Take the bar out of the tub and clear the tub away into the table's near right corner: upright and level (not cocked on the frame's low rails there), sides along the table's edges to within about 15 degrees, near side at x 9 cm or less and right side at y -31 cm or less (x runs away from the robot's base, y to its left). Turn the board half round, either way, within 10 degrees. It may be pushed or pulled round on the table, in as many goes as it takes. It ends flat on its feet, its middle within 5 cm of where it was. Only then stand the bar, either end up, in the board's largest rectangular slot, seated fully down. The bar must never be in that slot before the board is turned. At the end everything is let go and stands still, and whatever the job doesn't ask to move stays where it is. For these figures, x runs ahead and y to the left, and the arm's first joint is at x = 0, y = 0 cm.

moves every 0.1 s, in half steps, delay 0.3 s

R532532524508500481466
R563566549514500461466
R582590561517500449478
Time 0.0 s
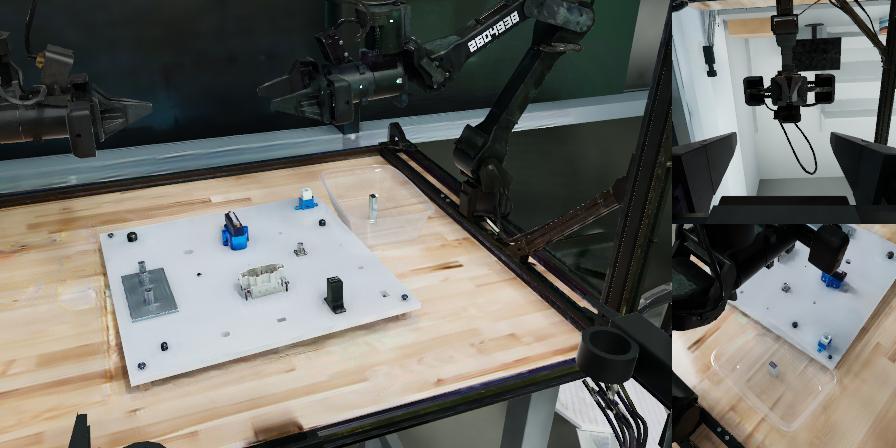C528 R479569467406509468532495405074

R582586561519500450495
R582582561519500453500
R583582560518500452500
R581582559518500452500
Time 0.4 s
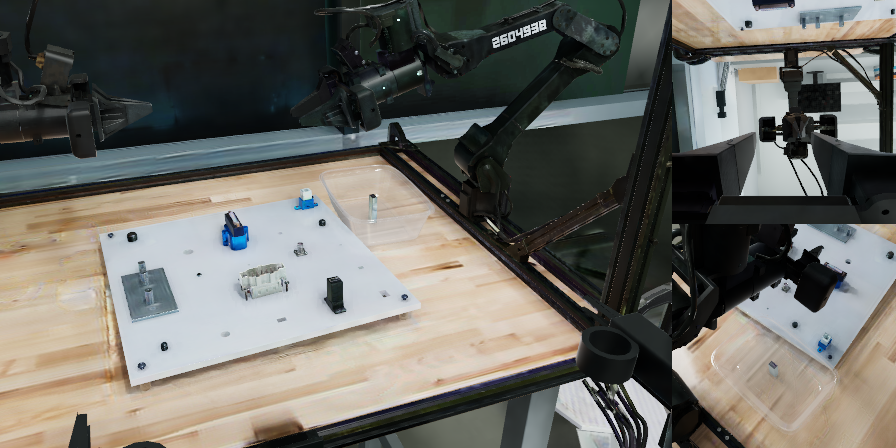C528 R494585480414542471530496405046

R579580558518500452500
R571580552516500458500
R563580547515500462500
R544576532510500471500
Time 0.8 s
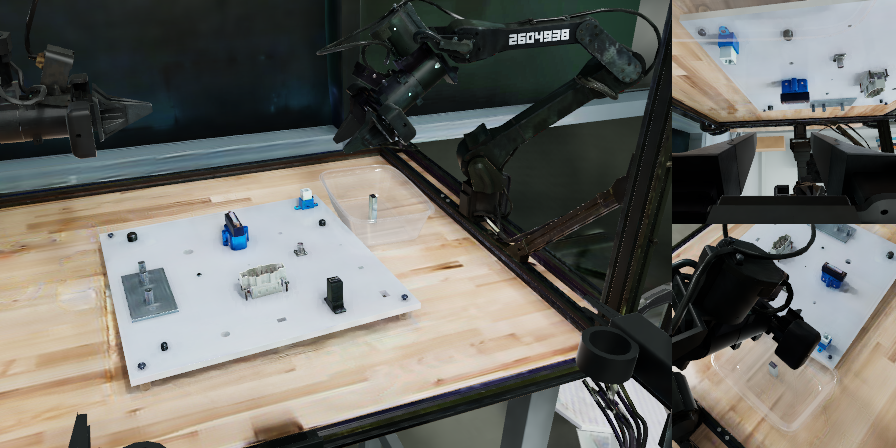C528 R510600491433571478529498404046

R530566520506498480500
R515538510504500491500
R505514503
hold
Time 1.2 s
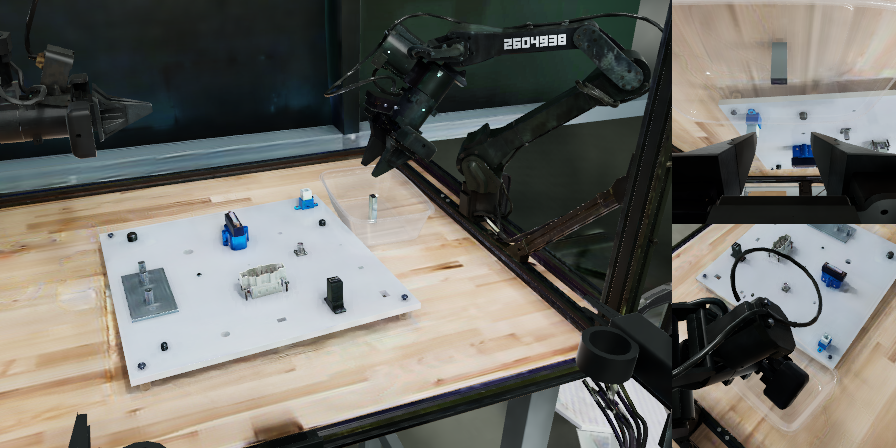C528 R518612497445581483529499404046

hold
hold
R502532501
R502560501
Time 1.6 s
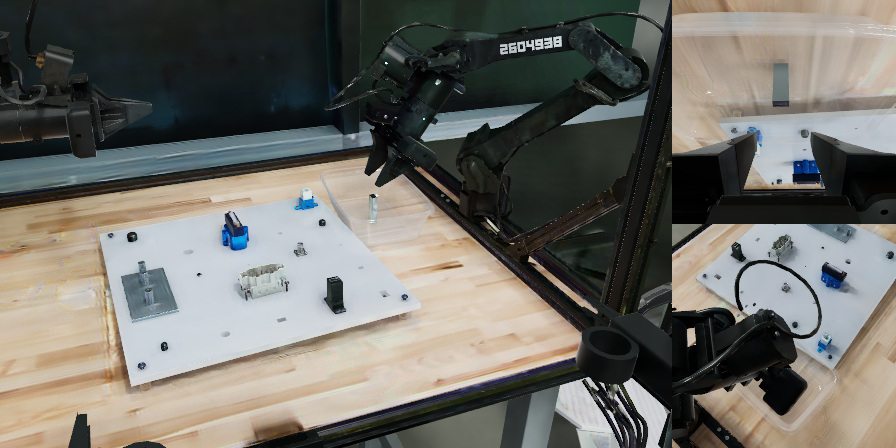C528 R518614497446583483530500404046

R500566500
R500554500
R500528500
R500510500
hold
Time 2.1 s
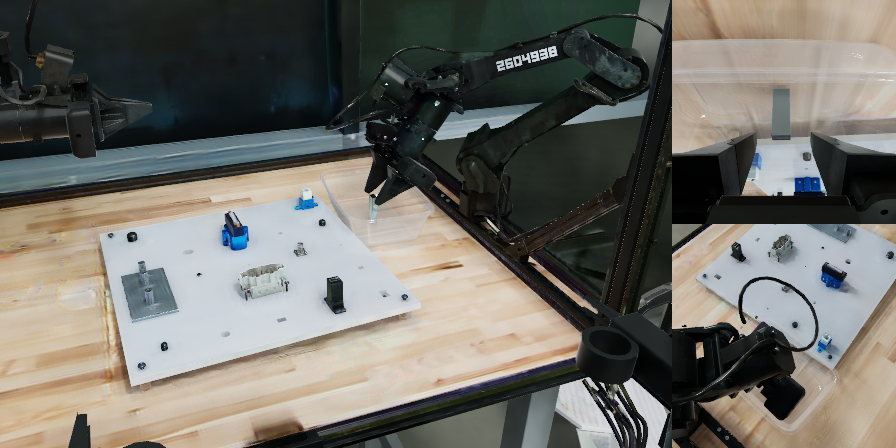C528 R518625497446582483529500404046

hold
hold
hold
R500500500500500500460
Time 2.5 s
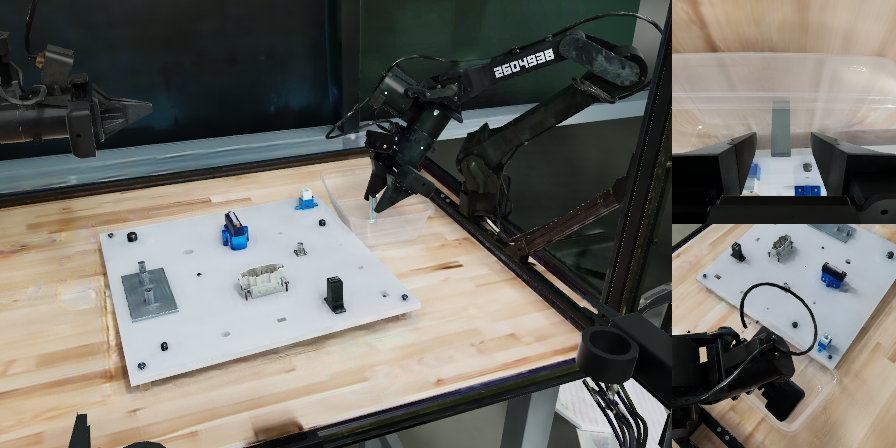C528 R518626497446582483529500404046

R500500500500500500460
R500500500500500500467
R500498500499500502484
R500500500500500500485
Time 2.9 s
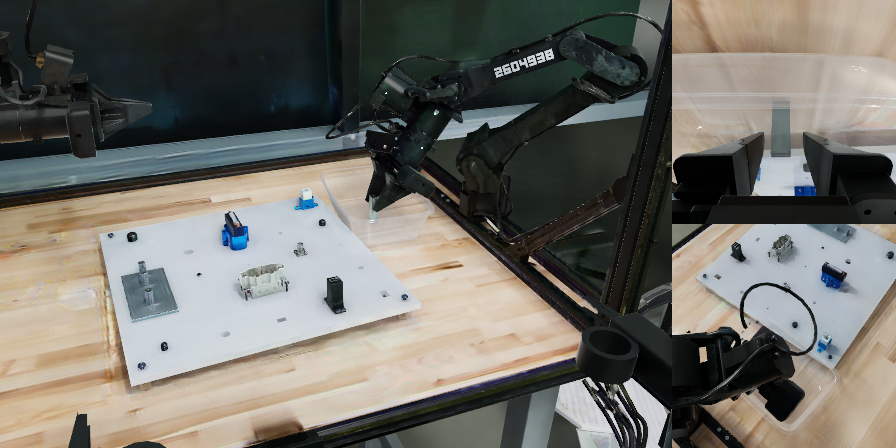C528 R518626497446582483529500404016

R500500500500500500485
hold
hold
R497468501
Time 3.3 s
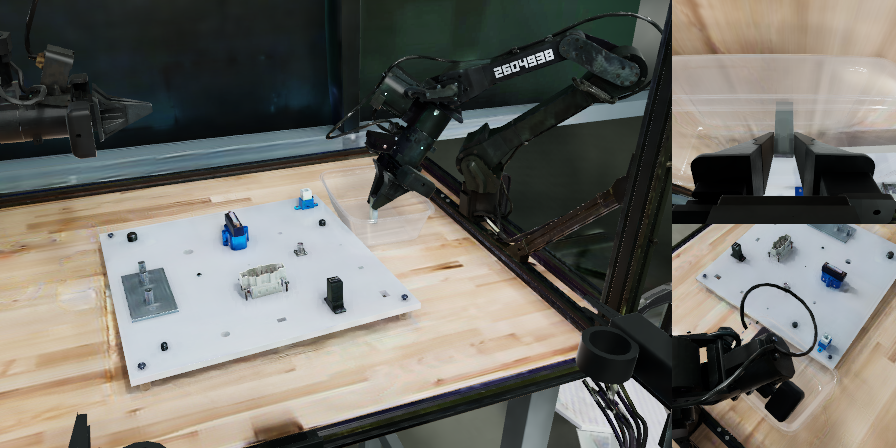C528 R519626497446582483529500404016

R494436501
R482414502
R473410504
R445428511500502500490
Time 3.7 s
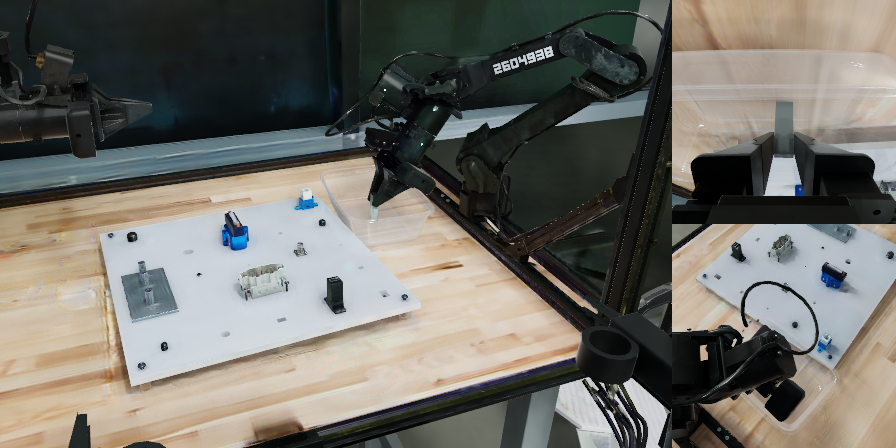C528 R518621497447583483529499404016

R421448517500506500490
R395474521500508500490
R378490525500510500490
R368498525501510503490
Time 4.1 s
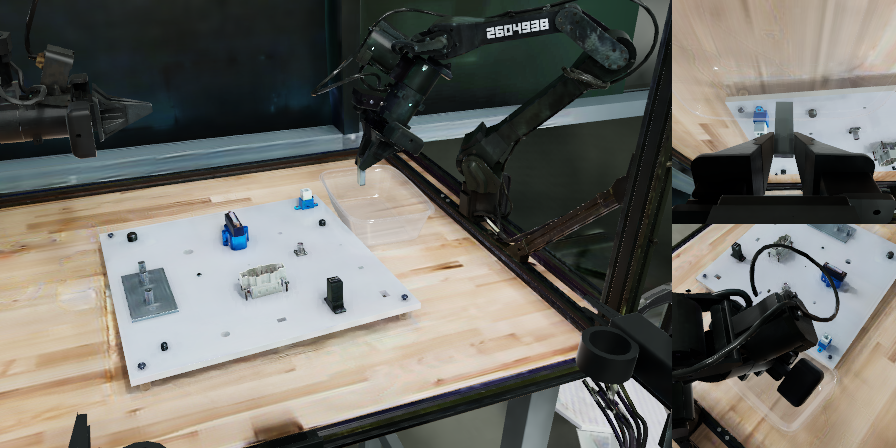C528 R505607500448584484527498404016

R365500526501510503490
R364502527500510500490
R364500527500512500490
R366500528500512500490
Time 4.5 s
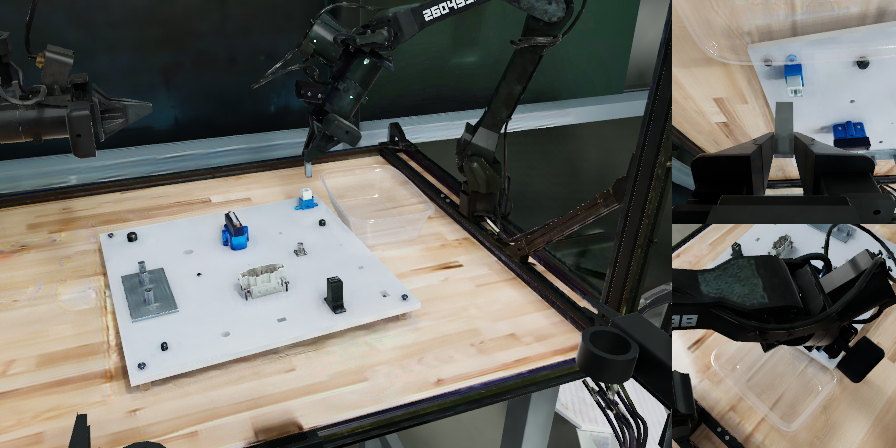C528 R479607505446584488520499402016

R366500528500510500490
R367500527500510500490
R367502527502510501490
R378512525502508501490
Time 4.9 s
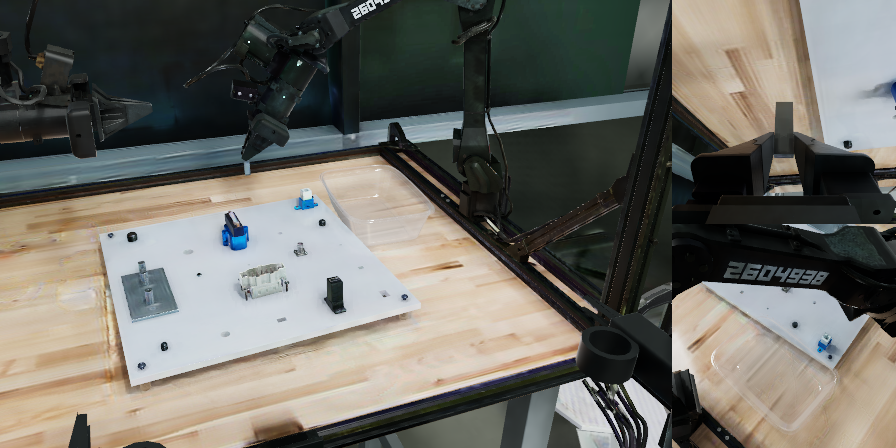C528 R452608510446584492513499401016

R388522524499506502490
R410536520
R428544514
R454546508
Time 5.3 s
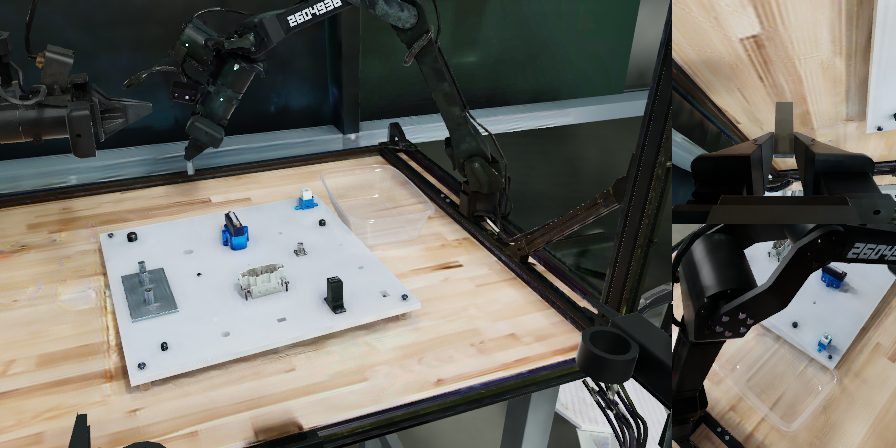C528 R431612514446584495508499400016

R472544503
R487526501
R496506499
hold
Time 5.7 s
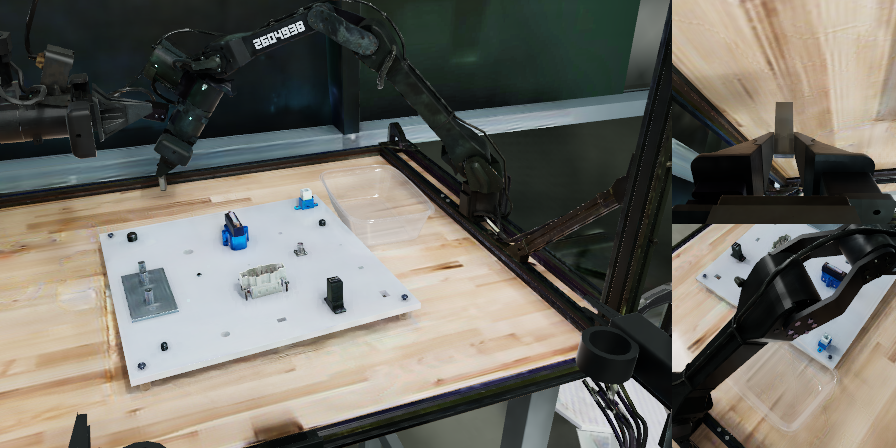C528 R421622517446584495507499400016

R498494499
hold
hold
hold
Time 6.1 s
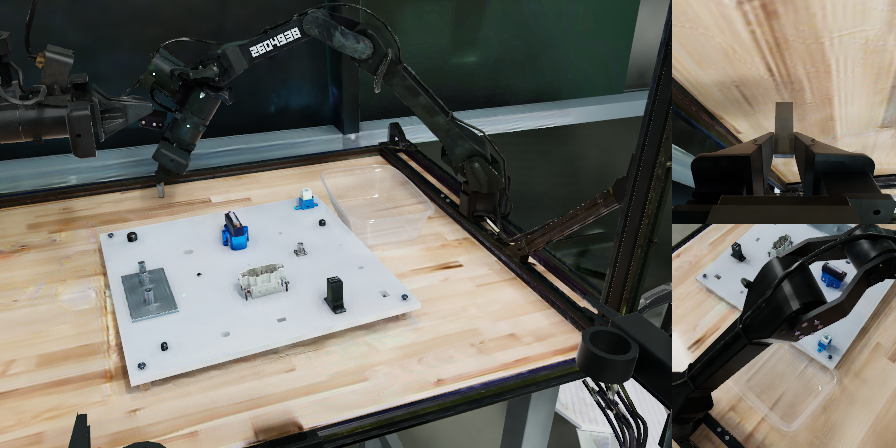C528 R420623516446584495507499400016

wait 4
R500508500
R500516500501502503490
R499516502
R500516500
R500508500
R501512498500500500490
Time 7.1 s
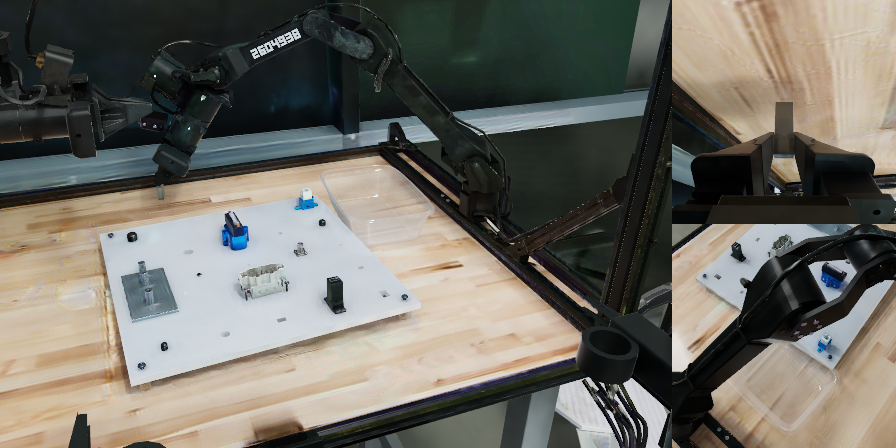C528 R420625516445583495507499400016

R500512500
R500514500501500503490
R502512501
R502508501
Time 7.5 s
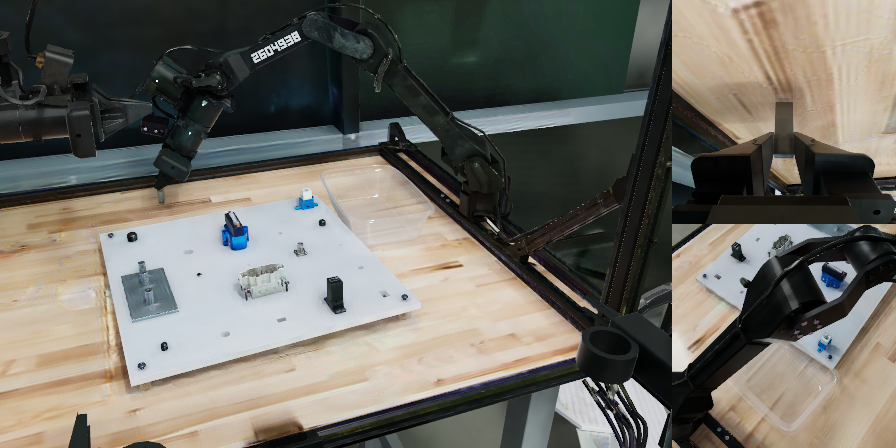C528 R420626516444583495507499400016

hold
hold
hold
hold
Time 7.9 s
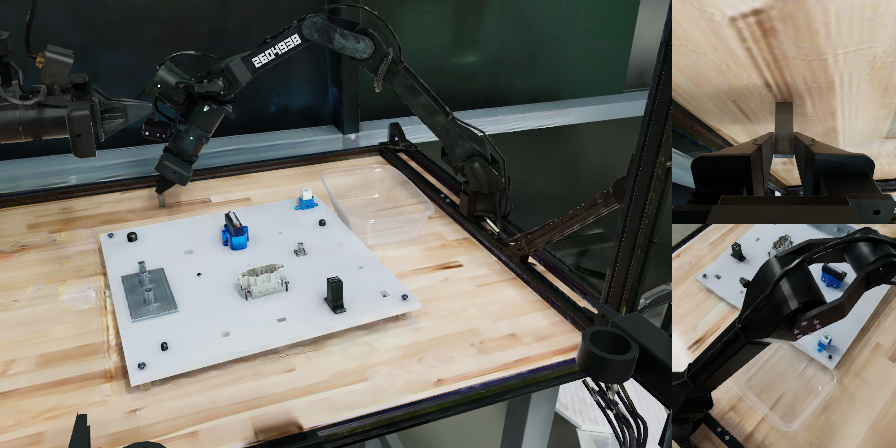C528 R420628516443582496507499400018

hold
hold
R500500500500498500531
R500500500500500500531
R499500502500500500525
R500500500498500499506
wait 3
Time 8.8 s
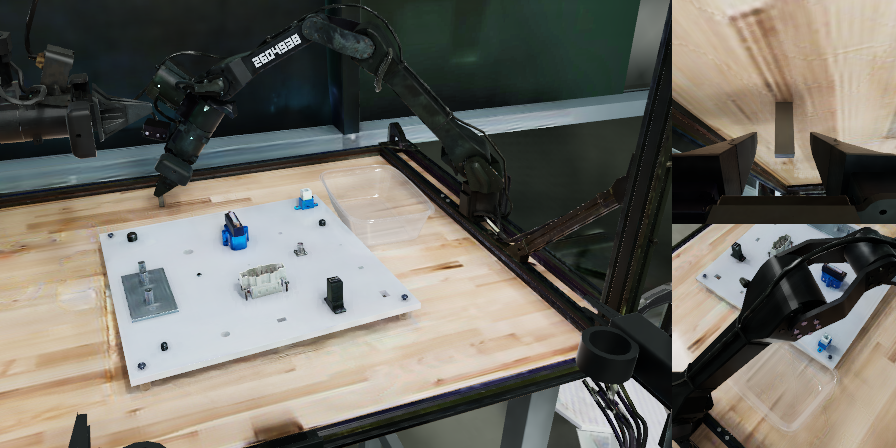C528 R420627516444582495507499400045

R522478500
R544454503
R566440505
R578438506501500498500
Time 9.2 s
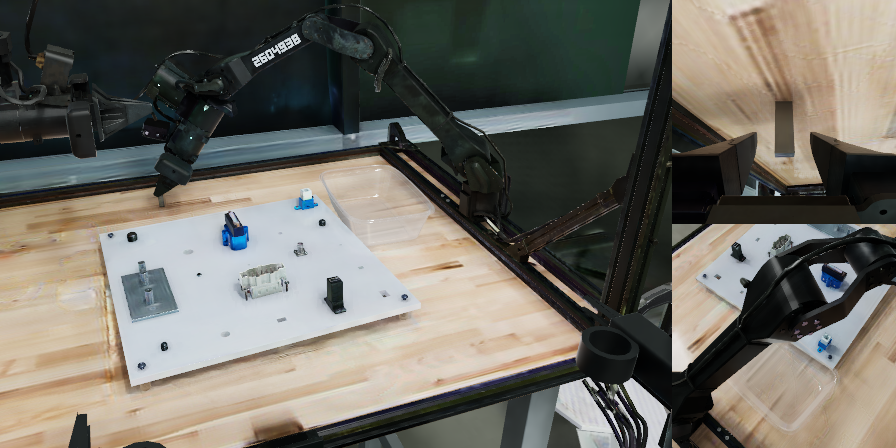C528 R422626516444583495507499400045

R595452505503496492500
R605460508503494488500
R616480510504492479500
R621494509505490474500
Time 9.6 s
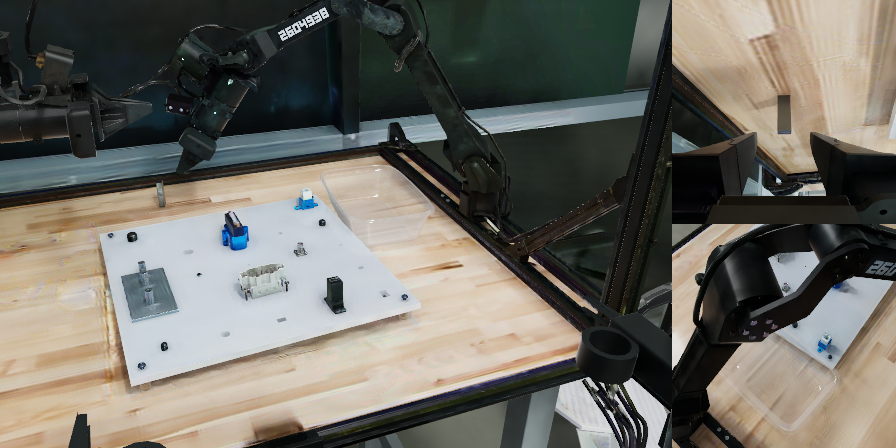C528 R437614518445583495507499400045

R626502509506486470500
R628506510505486467500
R628506510507486468500
R629508509507488468500
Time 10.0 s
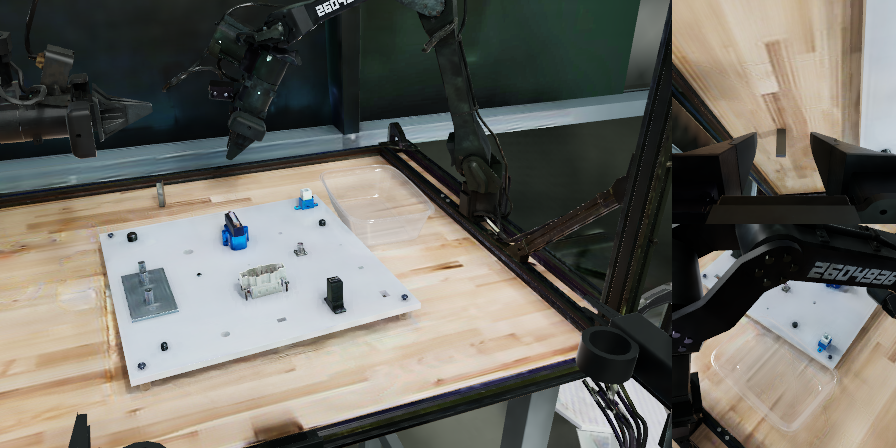C528 R464611520463593494516500401045

R628508510507488468500
R626506512507488468500
R616510510504488472500
R607514509505490474500
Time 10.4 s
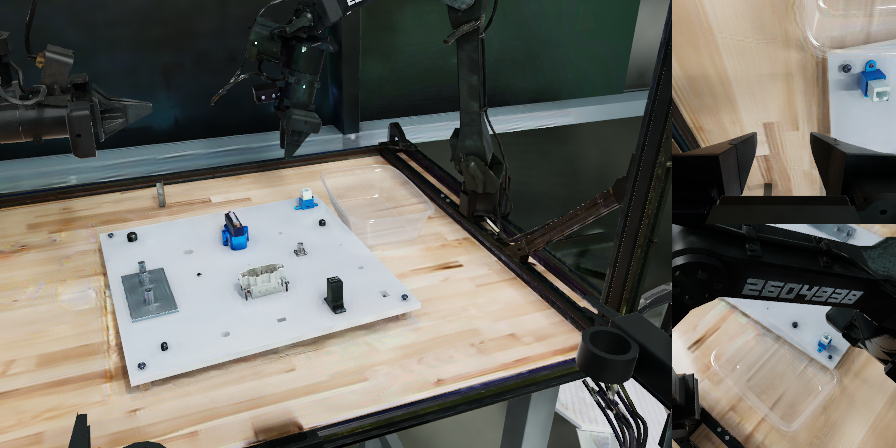C528 R486611522481598495524500403045

R588524505504494479500
R570530503504498483500
R538520501503498492500
R512506501
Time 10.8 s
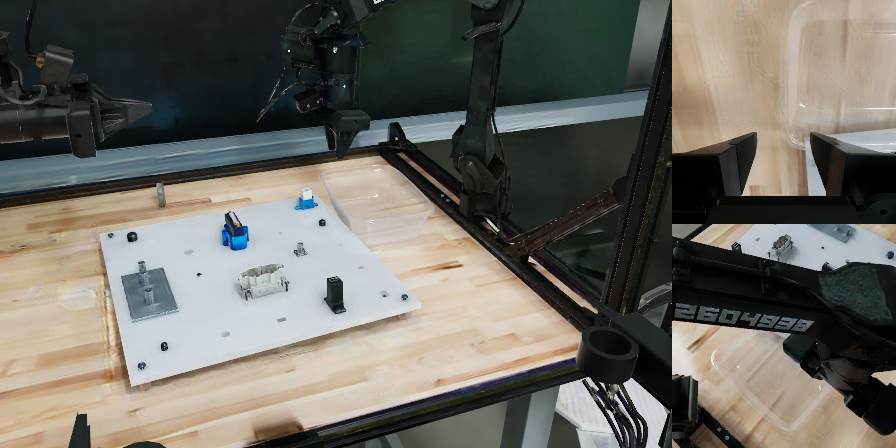C528 R507613524499600498531498405045

hold
hold
hold
R498526499
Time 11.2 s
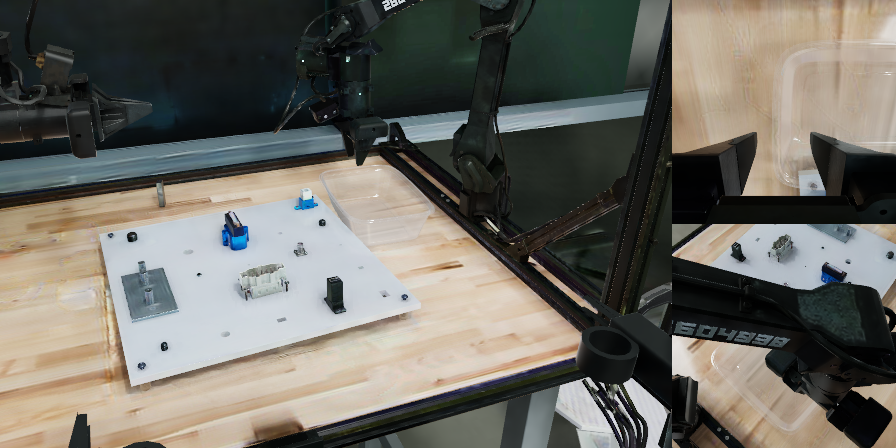C528 R512616524502600499531499405045

R498554499
R500560500
R503552499
R500528500
R500510500
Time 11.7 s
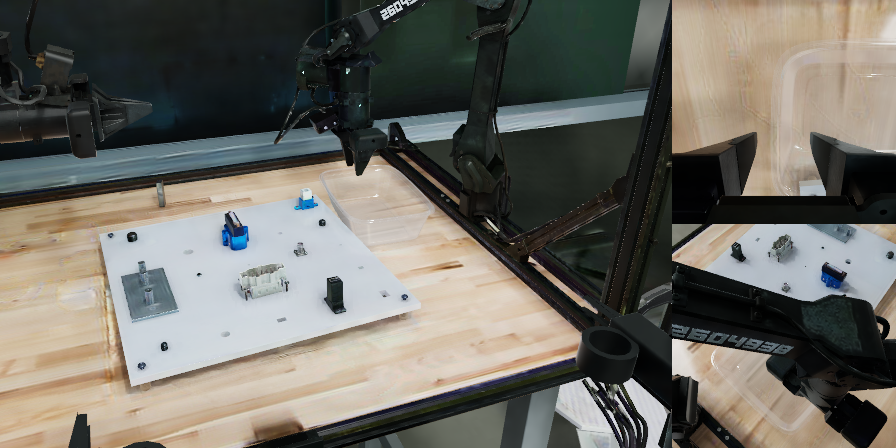C528 R512625524502600499531499405045

hold
hold
hold
R500500500500500500460
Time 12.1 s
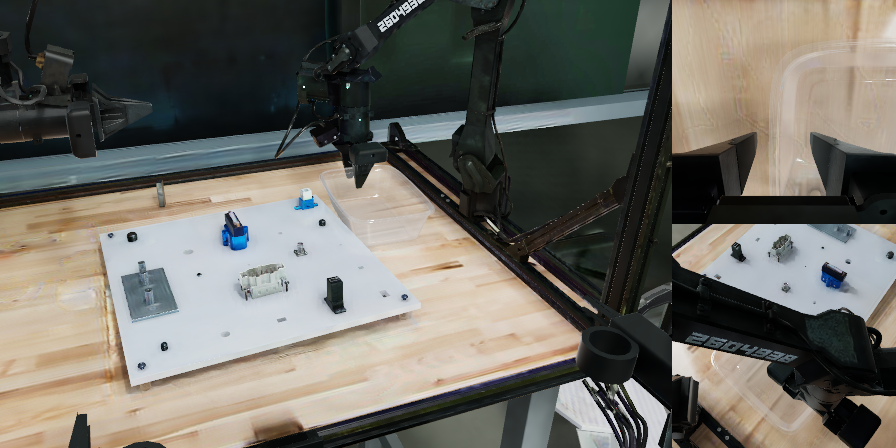C528 R512627524502600499531499405045

R500500500500500500460
R498500499500500500468
R498500499500500500487
R500500500500500500487
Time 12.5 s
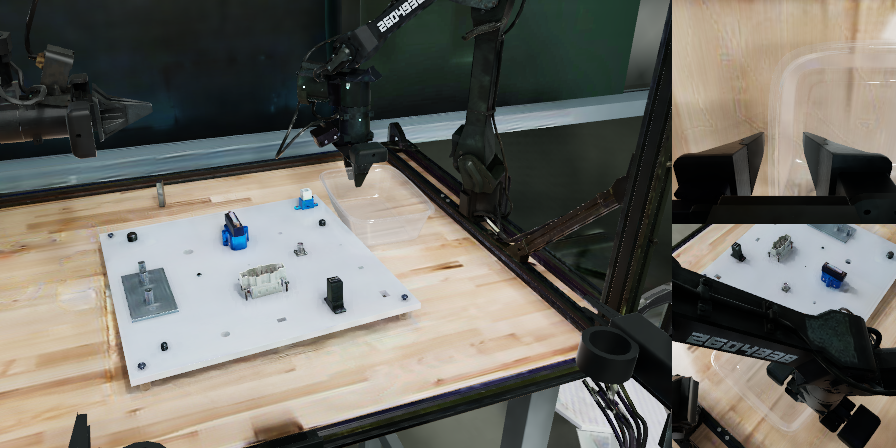C528 R512627524502600499531499405013

R502500501500500500488
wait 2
R502500526
R503496553
R498496578501498498490
R491498593
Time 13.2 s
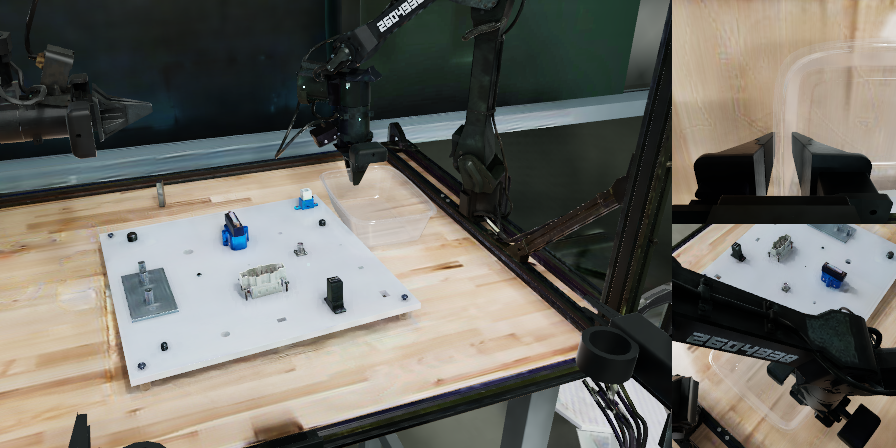C528 R512627525502600498530498405013

R486498604500496500490
R485500605
R485500598
R486502594501496498490
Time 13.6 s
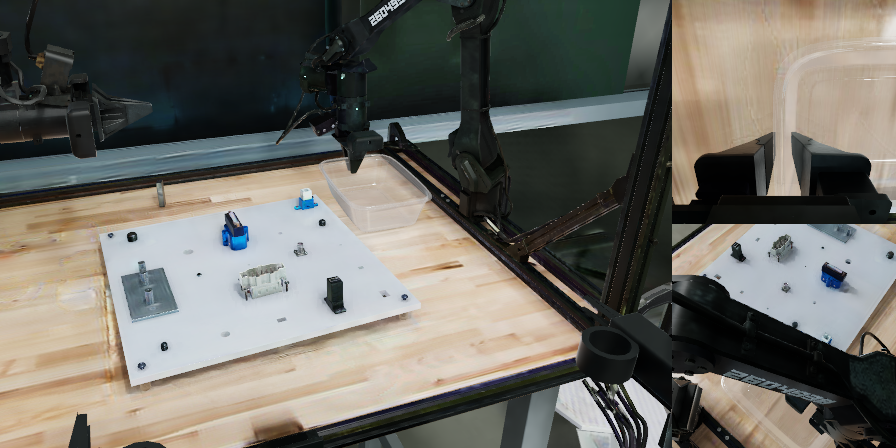C528 R510627542502600498532497405012

R487502578
R492502567
R496504536
R498502513
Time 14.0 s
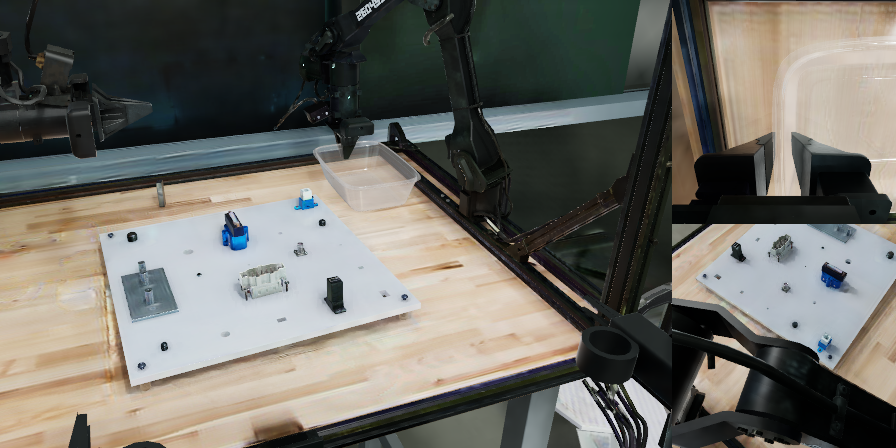C528 R507627562502600497534497406012

hold
hold
R500502500500500500540
R500502500500500500540
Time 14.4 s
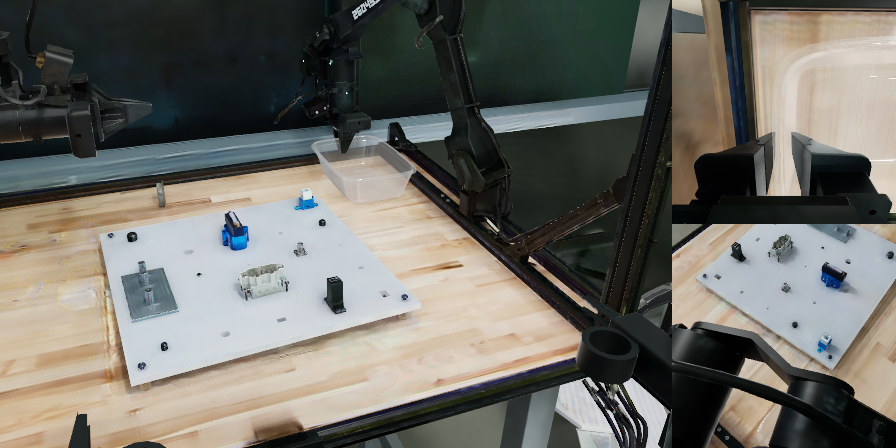C528 R507627565502600497534497406012

R501504498500500500540
R501502498500500500532
R500500500500500500518
R501500498500500500508
hold
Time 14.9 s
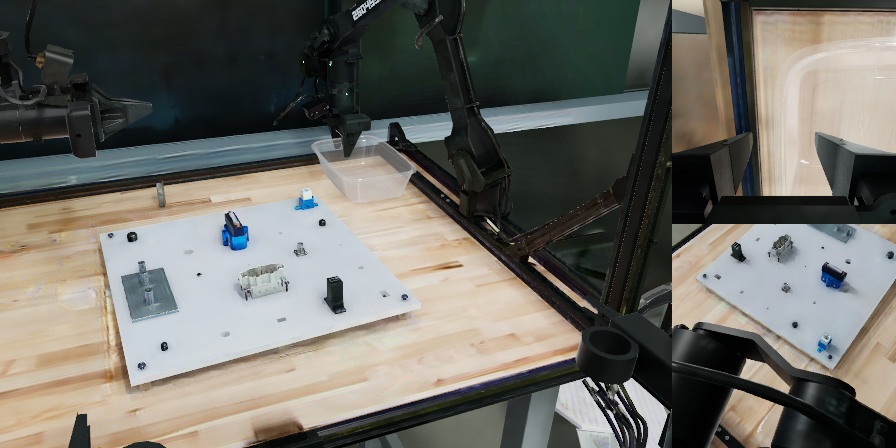C528 R507628565502600498534498406067

hold
hold
R499464497
R498430489500502500500
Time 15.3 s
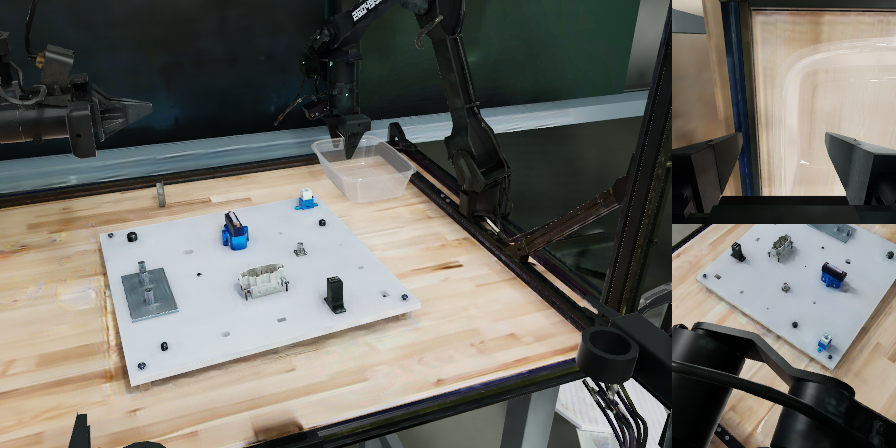C528 R507628565502600498534498406071

R494422465500518500500
R488434442500530500500
R482460408500550500500
R480478386500564500500
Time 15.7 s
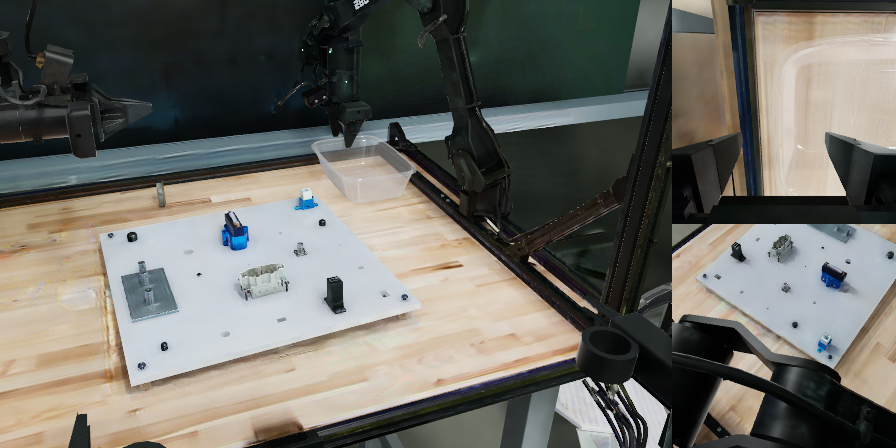C528 R506616561502600498527498404071

R478492370498576499500
R477494369498578499500
R478496367500580500500
R477496365500580500500
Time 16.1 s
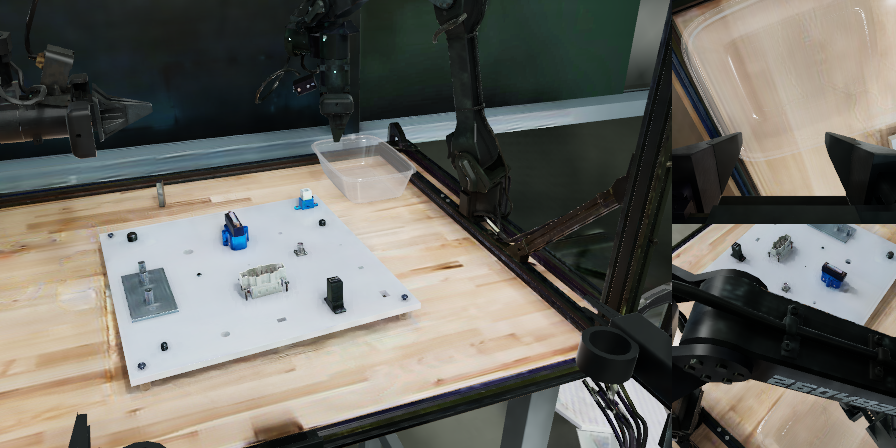C528 R502611542502600499490499401071

R477498365500578500500
R476496366500580500500
R475498368500578500500
R472498369500576500500
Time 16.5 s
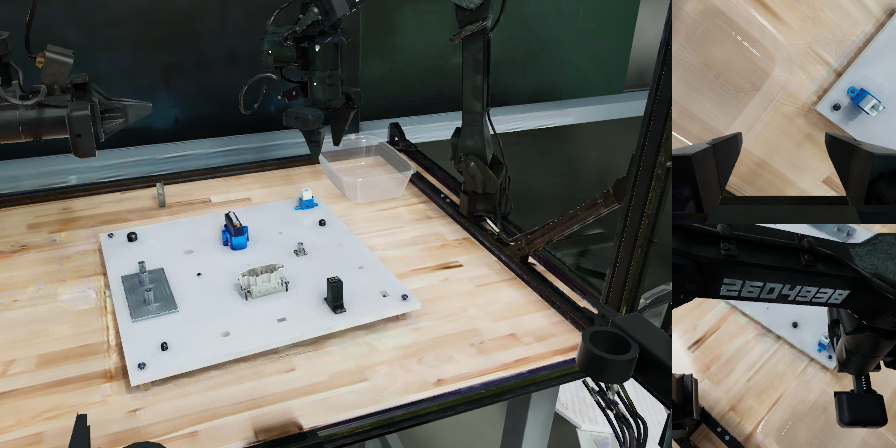C528 R497610515503600499439501421071

R469500366500574500500
R468500368500572500500
R468500368500572500500
R467500370500572500500
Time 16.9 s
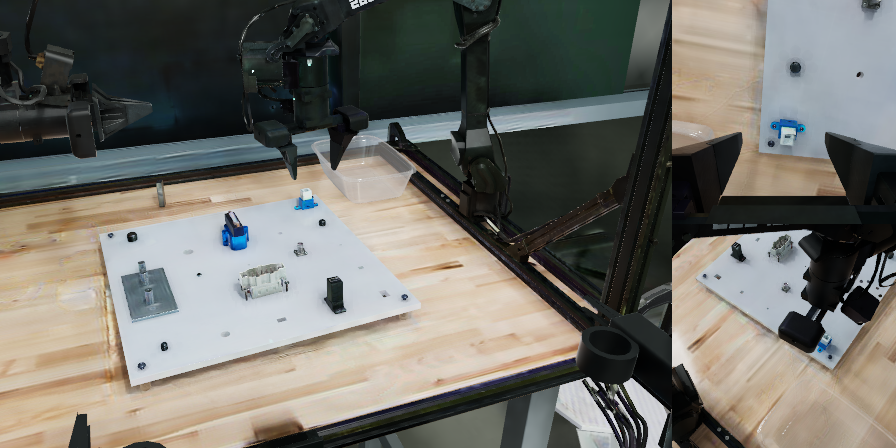C528 R492610488503600500407502463071

R468500368500572500500
R468500368500572500500
R469504376500568500500
R472506383500564500500
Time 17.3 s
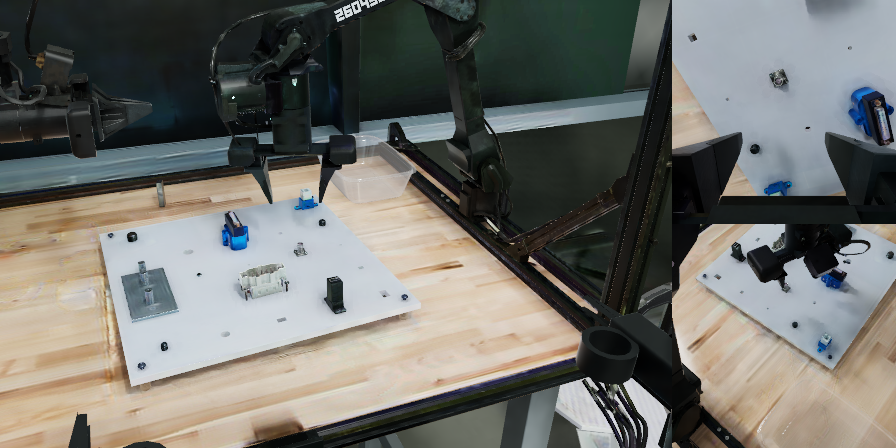C528 R486610461502600500401502512071

R478516404500550500500
R481522420500538500500
R489518459500518500500
R497504486
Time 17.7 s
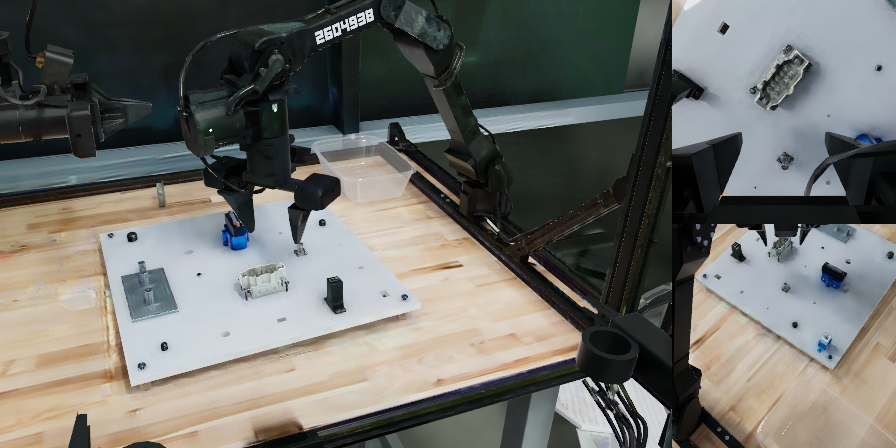C528 R480612438502600501416501554071

hold
hold
hold
hold
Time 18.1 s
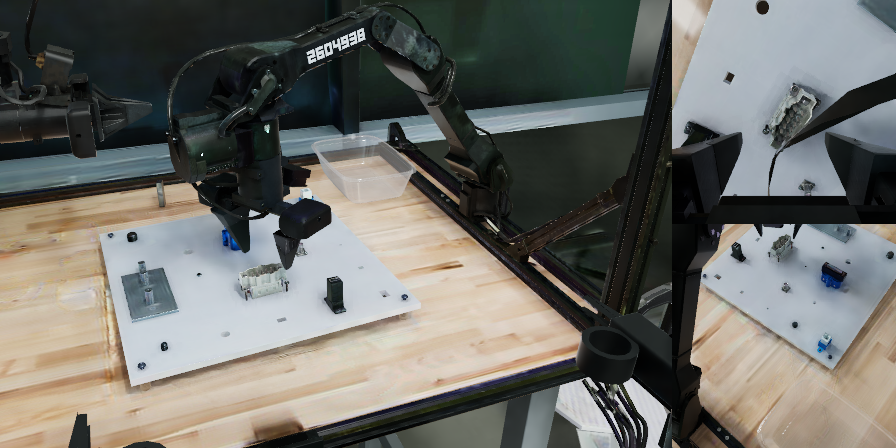C528 R479615433502600501420501560071

R502524501
R500546500
R500554500
R501548498
R502540501
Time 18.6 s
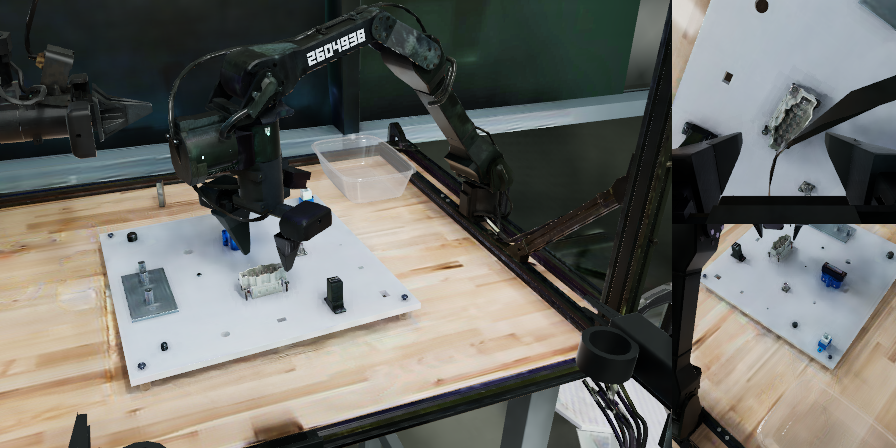C528 R479619433502600501420501559071

R502534501
R500518500
R500508500
hold
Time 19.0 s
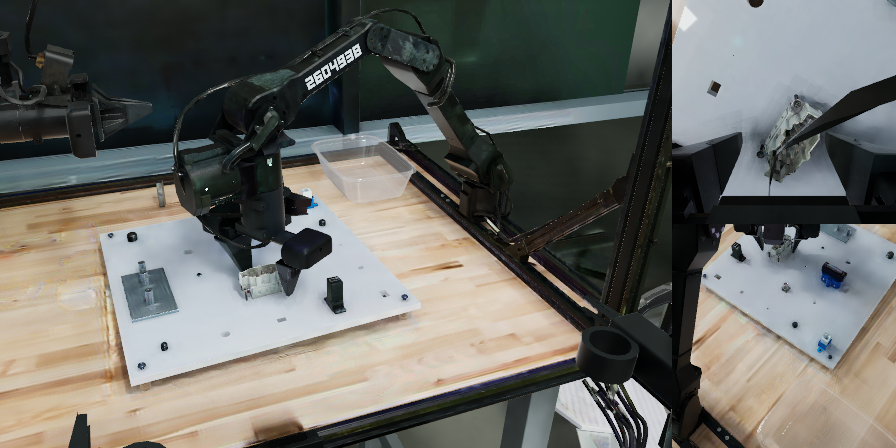C528 R479627433502600501420501559071

hold
R502502501500500500460
R502502501500500500460
R502502501501500498460
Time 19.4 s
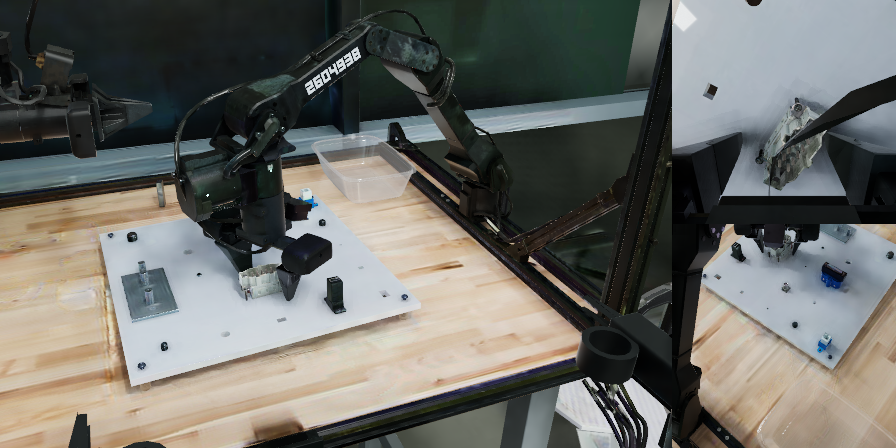C528 R479628433502600501420501559065

R503504499499500497460
R504502498499500497460
R504502498499500497460
R504502498
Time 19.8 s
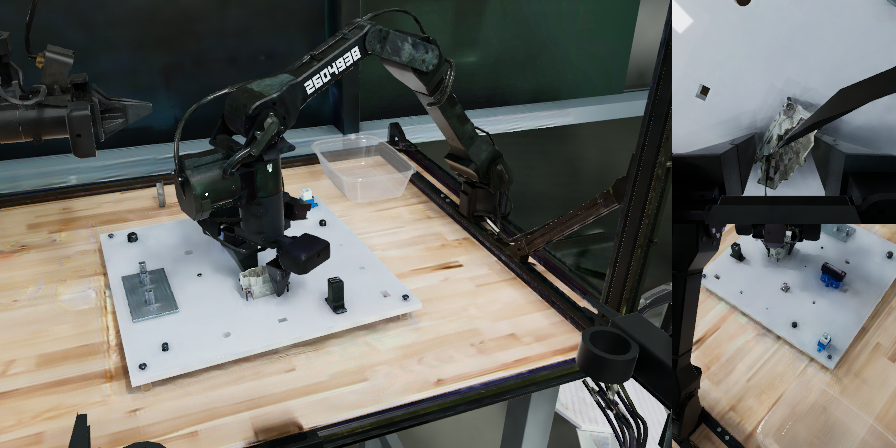C528 R479627434501600501421500561043

R502502497
R504504498
R504502498
hold
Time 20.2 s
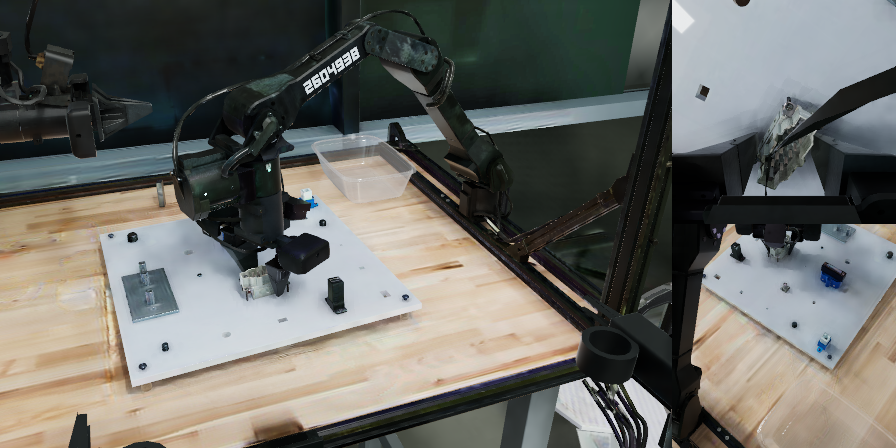C528 R479627434502600501421501561043

R504504498
R504504498
hold
hold
hold
R503504499
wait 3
R506494499500492500490
R508492503500488500490
R516492506500478500490
R517490507500470500490
R517490511499464502490
R516492516499460502490
R517492518499458502490
R515492517498458503490
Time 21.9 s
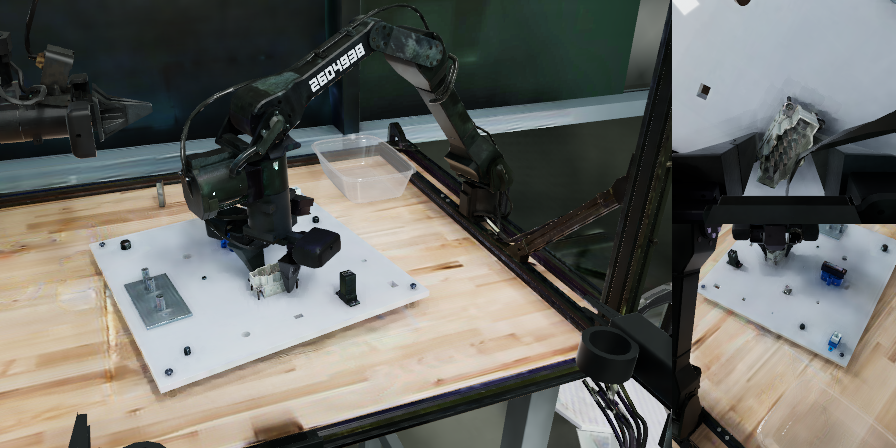C528 R483627436504600502411503545043

R514494519499460502490
R513494521499460502490
R512492522499458502490
R509494523498458503490
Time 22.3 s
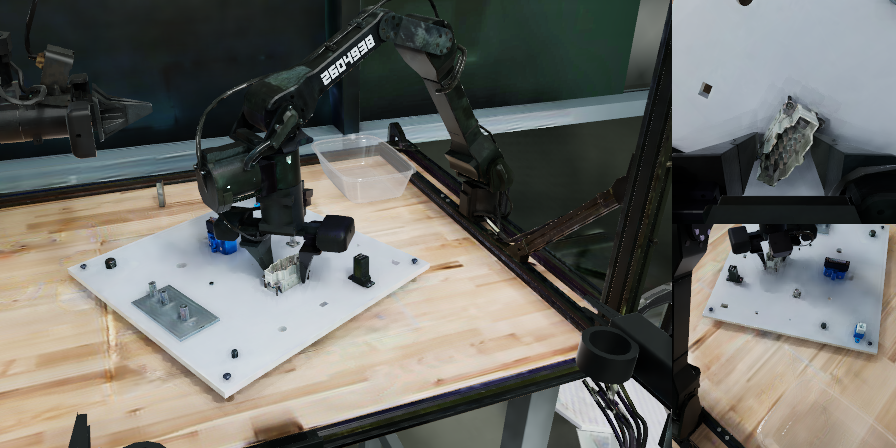C528 R487627440504600502401504516043

R506494523498460503490
R508494524499458502490
R504492527501458503490
R504494527501458503490
